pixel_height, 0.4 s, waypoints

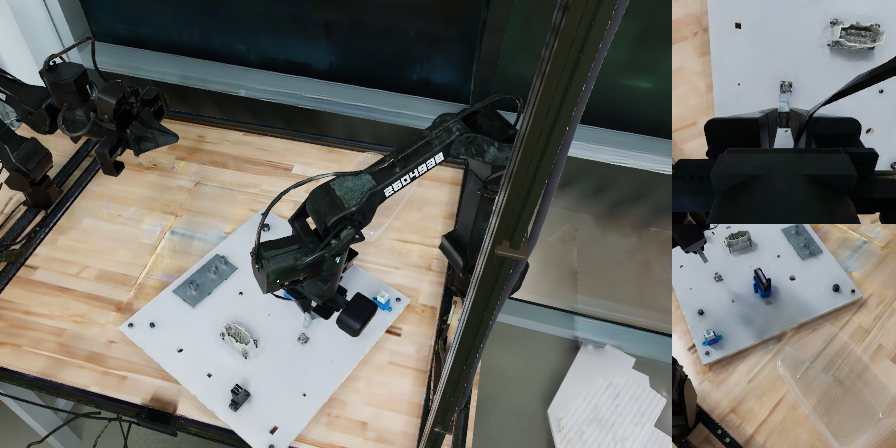R -45 765 475, -17 98 3, -82 -16 55, 10. Camera 905, 0 76 66, 100 1 0

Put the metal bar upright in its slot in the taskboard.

R279404104500506508490
